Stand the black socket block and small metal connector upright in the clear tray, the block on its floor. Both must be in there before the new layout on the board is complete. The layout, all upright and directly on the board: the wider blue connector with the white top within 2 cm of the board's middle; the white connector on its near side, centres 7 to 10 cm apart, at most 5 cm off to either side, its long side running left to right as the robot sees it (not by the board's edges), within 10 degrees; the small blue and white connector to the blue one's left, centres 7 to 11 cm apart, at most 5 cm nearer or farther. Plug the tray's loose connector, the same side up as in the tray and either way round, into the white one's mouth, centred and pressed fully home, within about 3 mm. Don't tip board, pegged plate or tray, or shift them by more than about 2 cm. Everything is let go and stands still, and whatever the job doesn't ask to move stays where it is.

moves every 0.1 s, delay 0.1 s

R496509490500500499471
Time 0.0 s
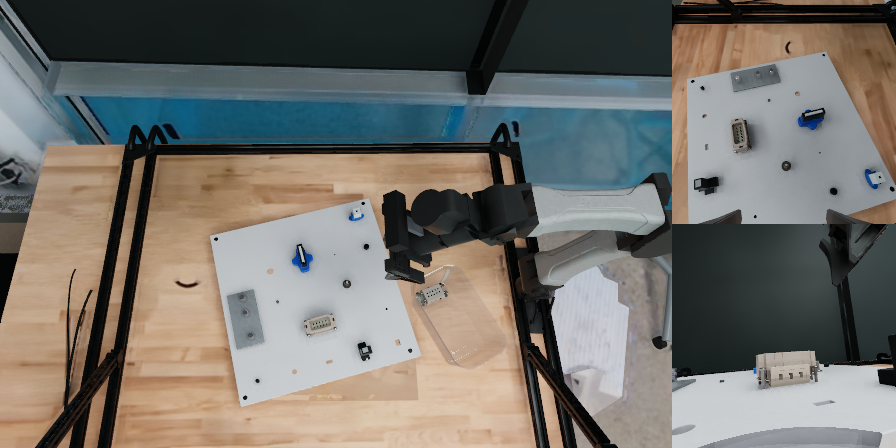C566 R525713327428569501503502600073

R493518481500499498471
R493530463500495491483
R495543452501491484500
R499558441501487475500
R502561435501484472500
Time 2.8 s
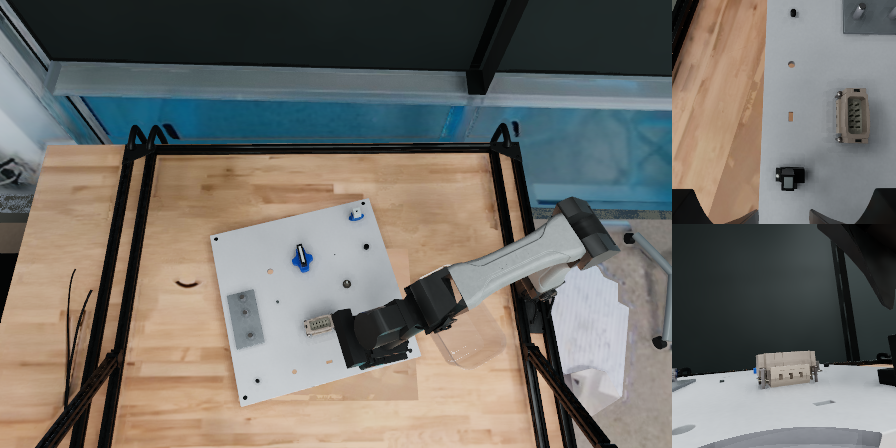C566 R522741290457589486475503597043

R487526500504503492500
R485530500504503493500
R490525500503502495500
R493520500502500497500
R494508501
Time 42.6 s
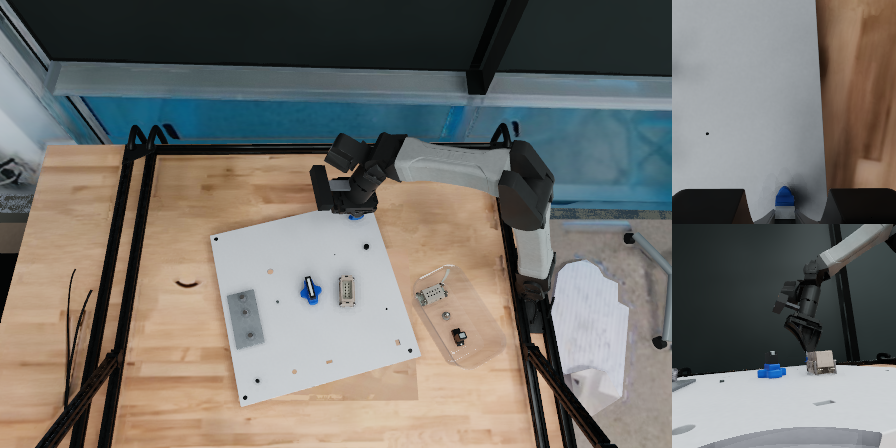C566 R513751366464593494483500598014

R480450432502502506490
R484468428500504502490
R487482430499506499490
R487484433499507499490
R484485434500507499490
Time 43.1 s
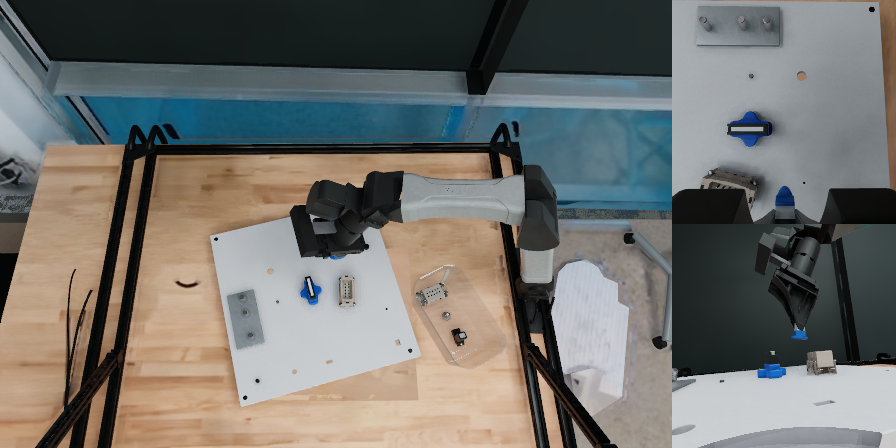C566 R503737335458590491478500597014

R483489433500507499490
R484494432500507498490
R484516441500507499490
R482536450501507500490
R486548474502507497490
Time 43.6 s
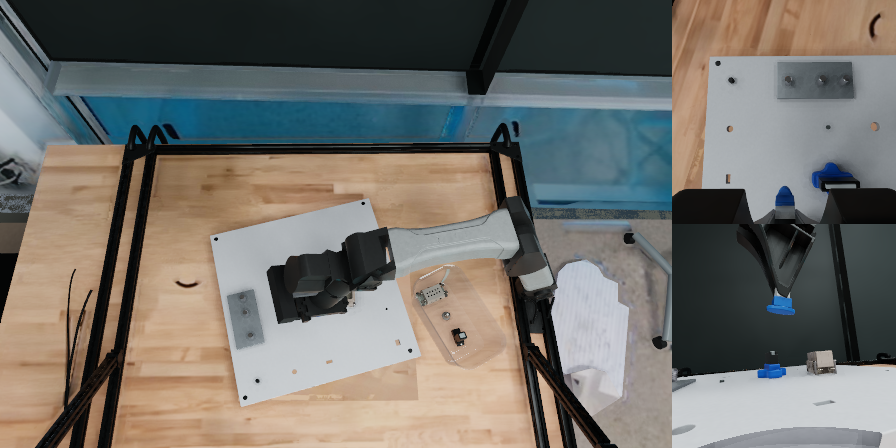C566 R494734304456589488478502597014

R485551491504507495490
R486539504504506496490
R486526507504505499490
R492516507503503499490
R497512508502501498490
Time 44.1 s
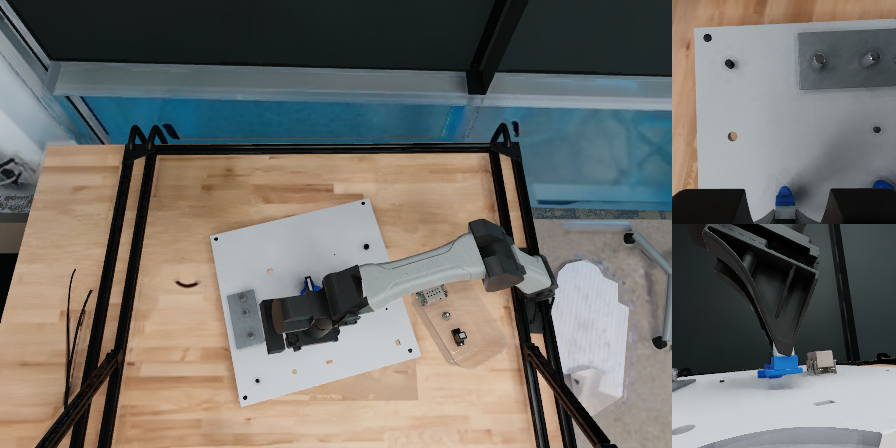C566 R493751298466593491481502598014

R497508508
R497506508
R497504507
R497503506
R497503505
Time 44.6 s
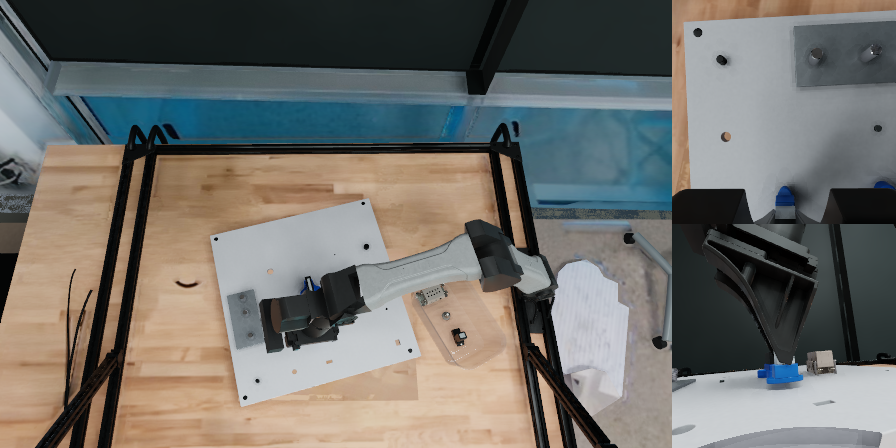C566 R493753299467594492482502598014

R497503505
R497503505
R497502504
R497500502
R498499501
R498499501
R498498501
R498499500
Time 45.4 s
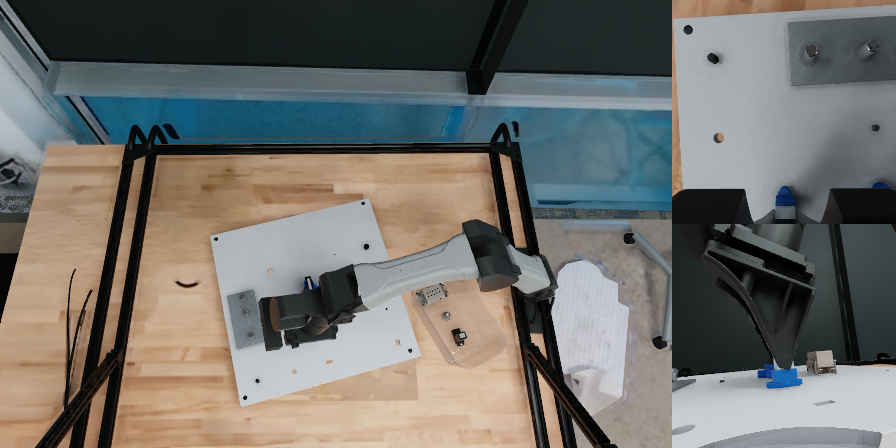C566 R493754300467594493483502599014

R498499500
hold
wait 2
R499499499500500500528
R499498499500500500528
R502487499499500502525
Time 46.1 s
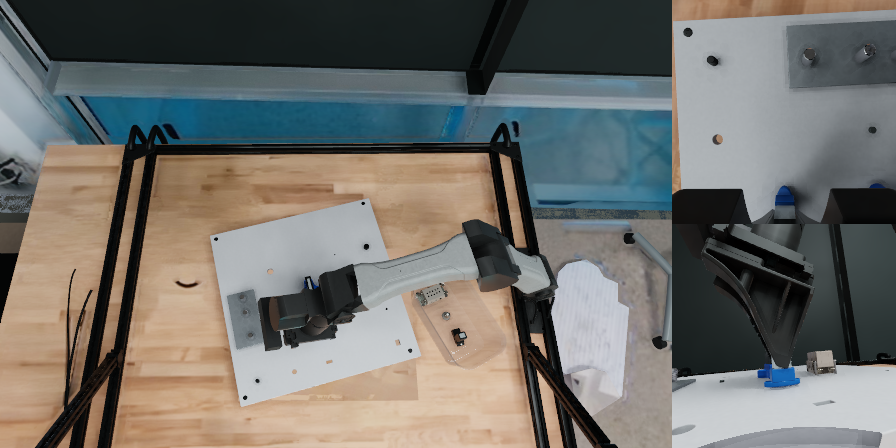C566 R492754300466594493482501598026

R506476500499500504500
R517459505499499505500
R528441510499498506500
R545441516499495508500
R558451520499494508500
